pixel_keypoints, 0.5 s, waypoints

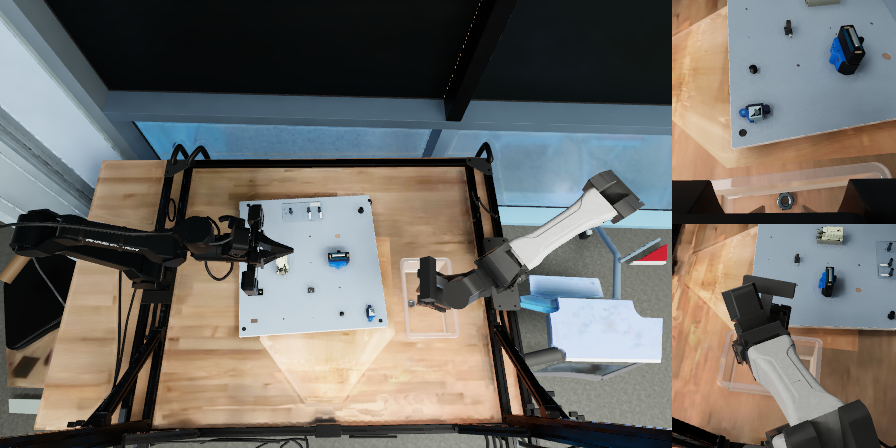R 210 183 1001, -69 24 68, 8 -92 40, 31. Camera 1078, 1 -39 -92

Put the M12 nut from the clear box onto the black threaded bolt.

R622623546578631548583603546
